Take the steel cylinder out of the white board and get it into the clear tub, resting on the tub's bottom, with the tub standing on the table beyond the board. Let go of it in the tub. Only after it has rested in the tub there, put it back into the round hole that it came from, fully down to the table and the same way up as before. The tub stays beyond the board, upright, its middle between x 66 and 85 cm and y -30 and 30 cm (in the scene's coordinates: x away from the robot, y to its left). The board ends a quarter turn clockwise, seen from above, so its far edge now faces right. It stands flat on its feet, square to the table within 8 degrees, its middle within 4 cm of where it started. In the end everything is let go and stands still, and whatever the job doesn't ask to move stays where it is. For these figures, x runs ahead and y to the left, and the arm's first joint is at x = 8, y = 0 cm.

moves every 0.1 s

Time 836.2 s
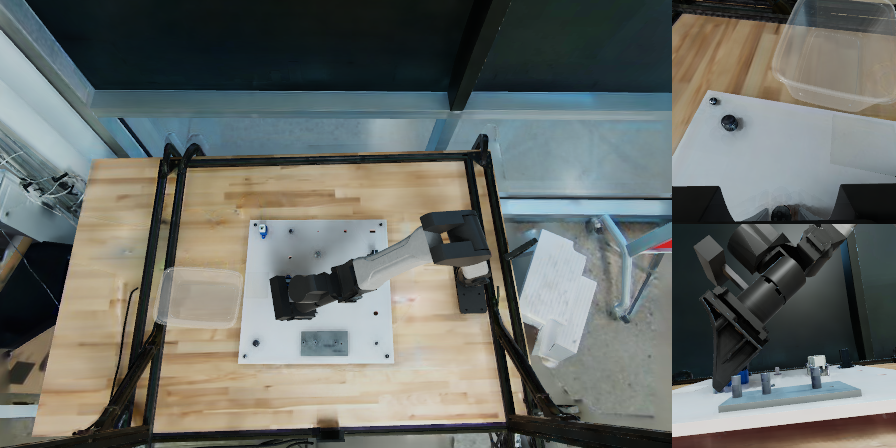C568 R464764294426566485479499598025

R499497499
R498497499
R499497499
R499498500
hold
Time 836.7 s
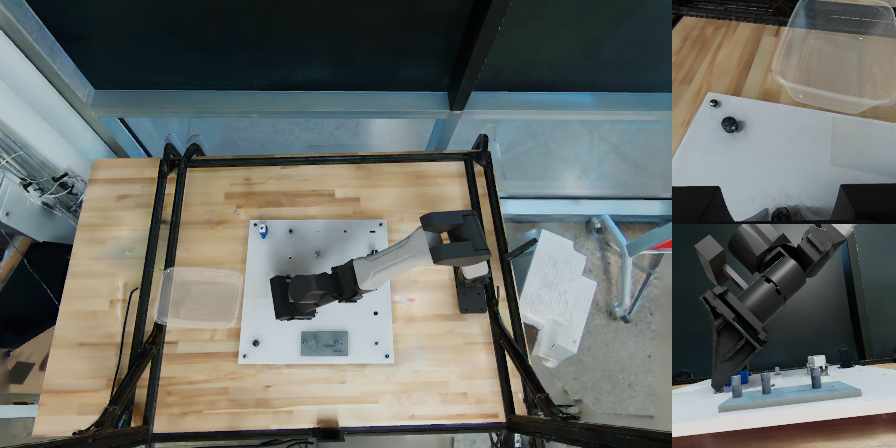C568 R463764294425565485479499598025

hold
hold
R500498500500500500475
R500498500500500500475
R500499500500500500487
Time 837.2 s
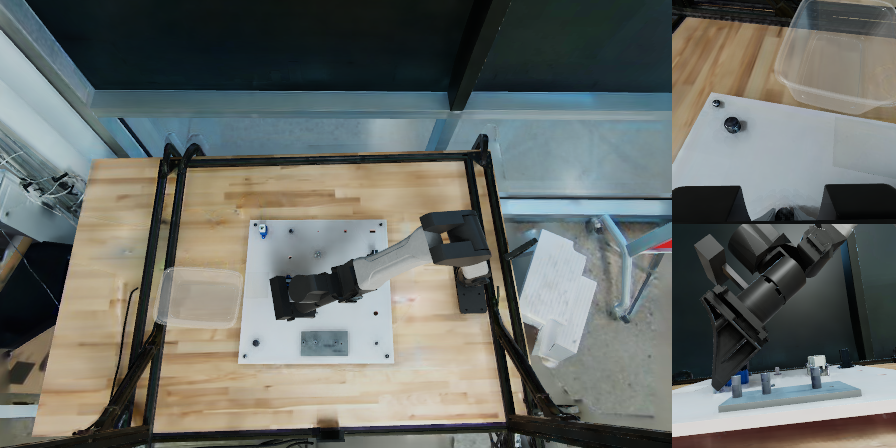C568 R463764293426565484478499598013

R500499501500501500487
R500499501500501500487
R499494500
R497490500
R497484500
R497478500
R497472500
R497466500
R497460500
R497456500
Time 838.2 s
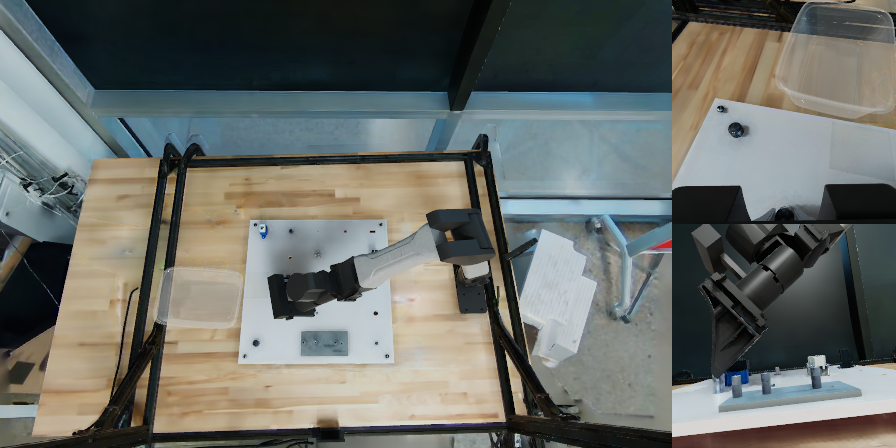C568 R463759293427566484478500598013

R486447502
R474439504
R461448507
R456467510
R461497511501499496490
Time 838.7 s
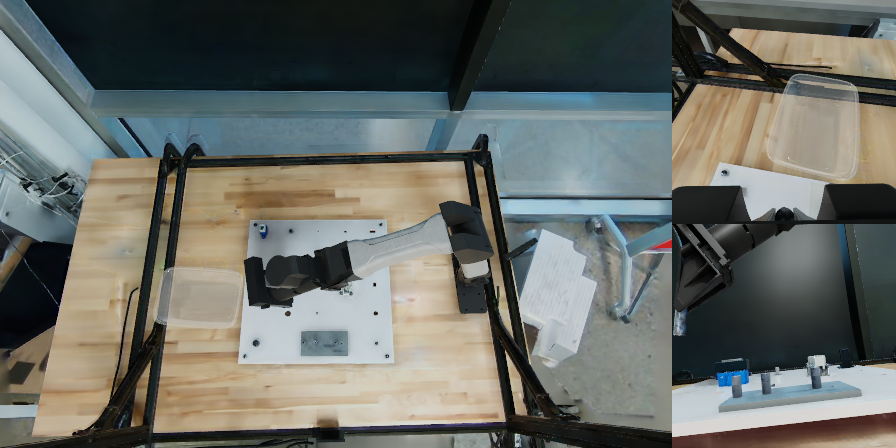C568 R449735295420557485481499598013

R466523510502498490490
R468528508502497489490
R465519506501497492490
R461508506500497496490
R458503506499497498490
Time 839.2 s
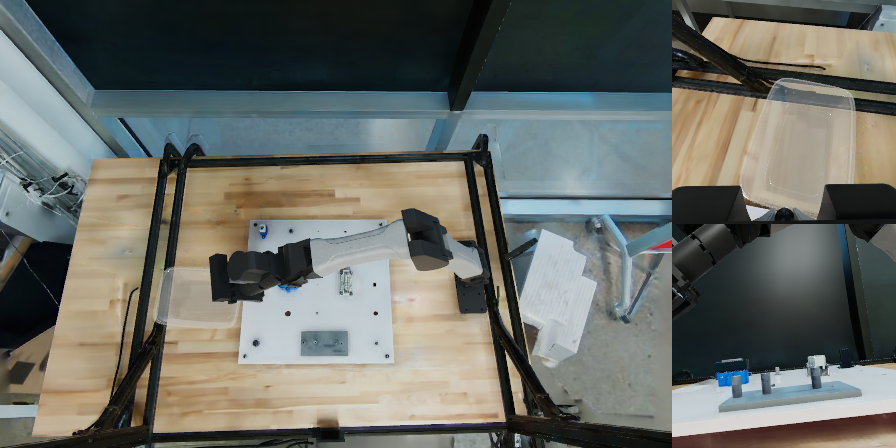C568 R433740299423563487481498598013

R460505506499497497490
R469523505499497496490
R480540503500497494490
R489551501500497492490
R493542498500497493490
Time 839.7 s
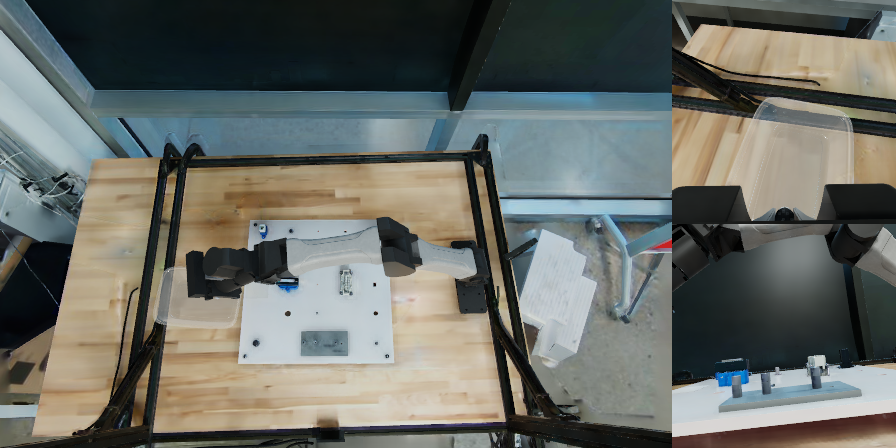C568 R421747302424564487481498598013

R495534498499498496490
R497523498
R495518498
R495521498
R495519498
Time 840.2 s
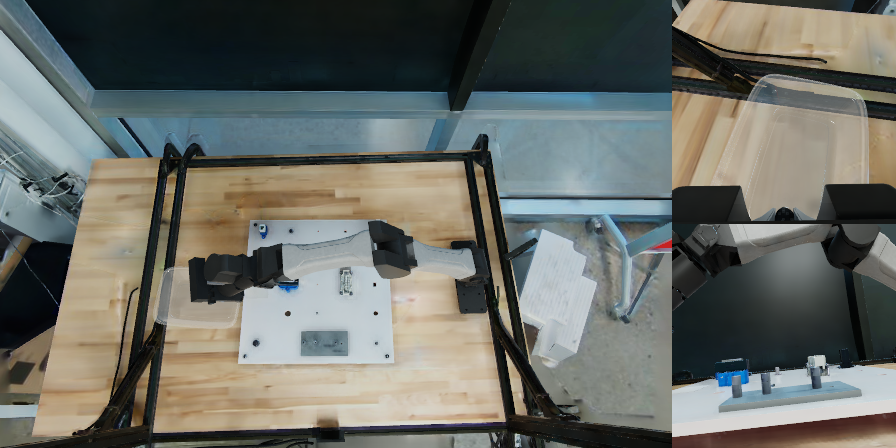C568 R421755302426566487481498598013

R493516498499498502490
R494517498
R495518498
R495520498
R496519498
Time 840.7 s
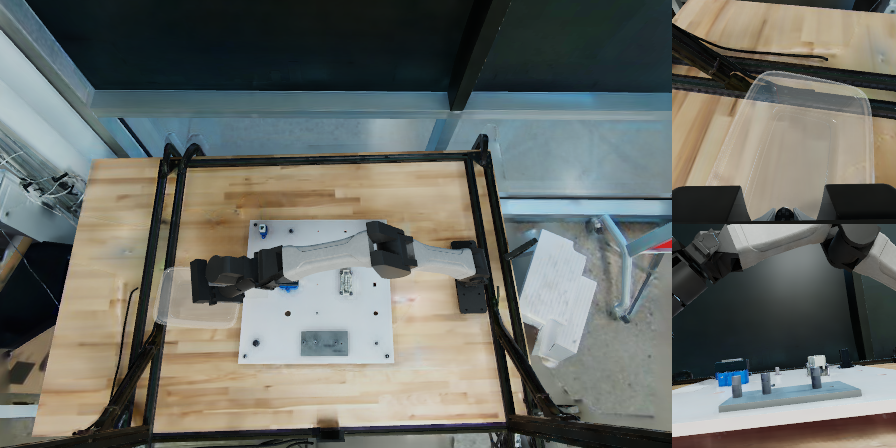C568 R421758302426566487481498598013

R495516498
R495515498
R496515498
R497516498
R497516498
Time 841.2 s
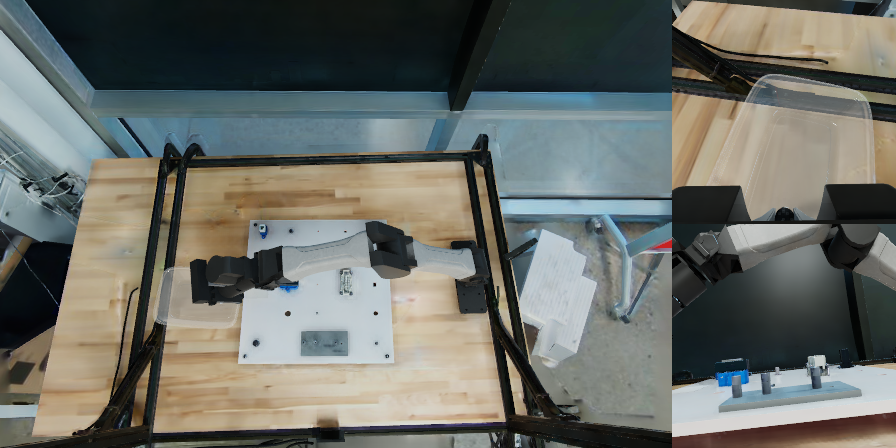C568 R420758301425564486480498598013

R498516499
R500513500
R500506500
R499498501
R499495500
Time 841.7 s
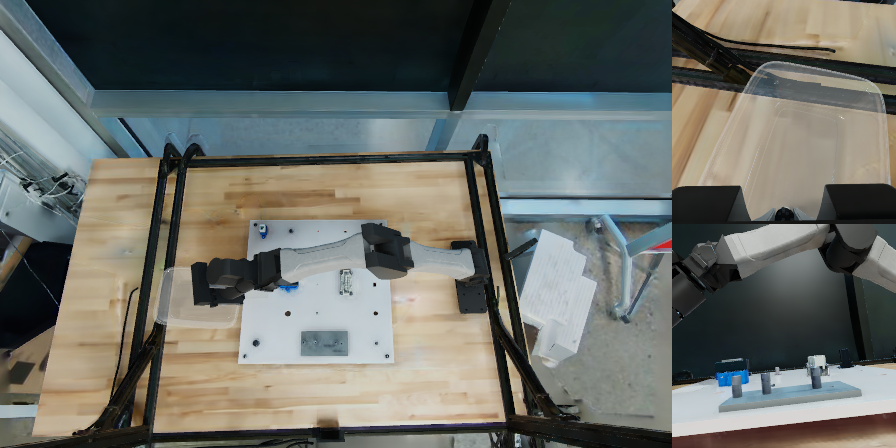C568 R420763301426566485479499598013

R499495500
R499496500
R499496500
R500496500
R500496500
R500496500
R499496500
R500496500
R499498500500500500506
R500500500
R499500500500500500514
hold
R500500500500500500520
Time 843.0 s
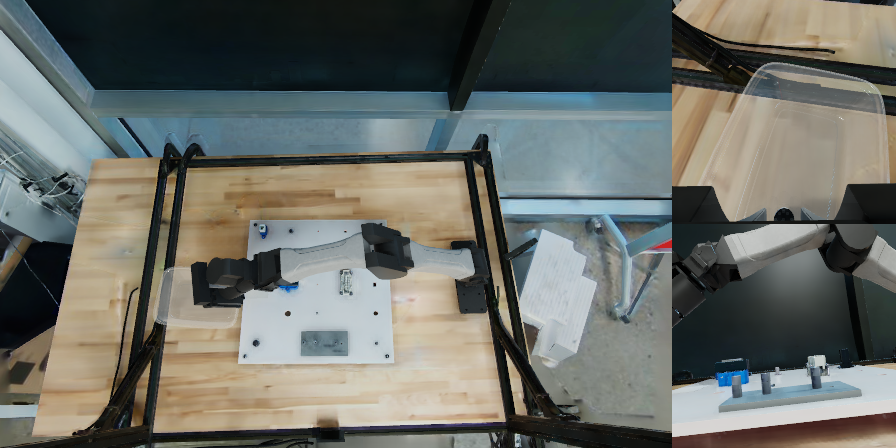C568 R420763301426565485479499598030

R500500500500500500507
R500501500500500500505
hold
hold
hold
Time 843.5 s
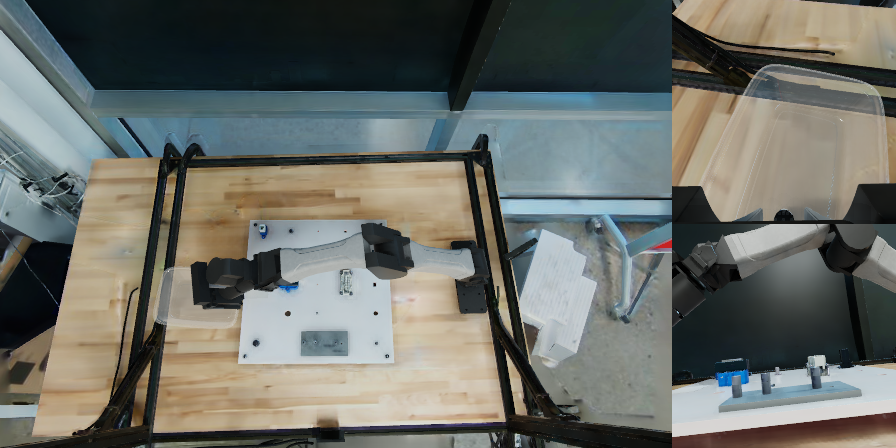C568 R420763301426565485479499598035

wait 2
R501491500
R501481500
R504470501
R508461501
R515460503
R522458504
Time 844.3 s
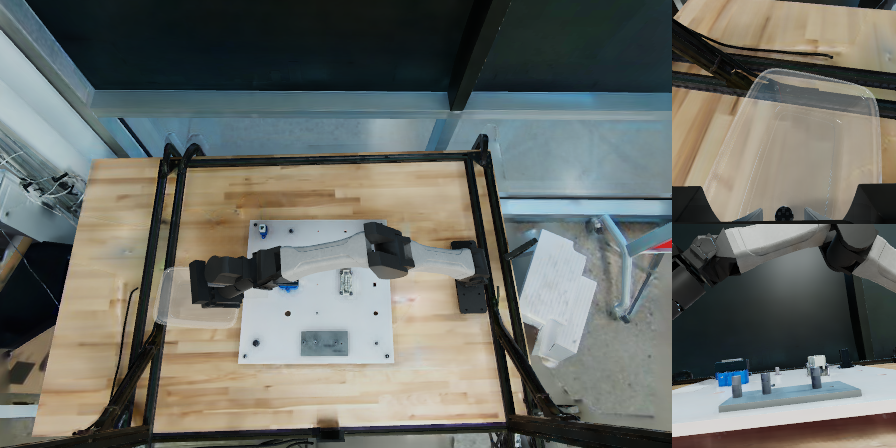C568 R420760301426566485479499598035

R519459504
R514466503
R509477502
R509488501
R509492501
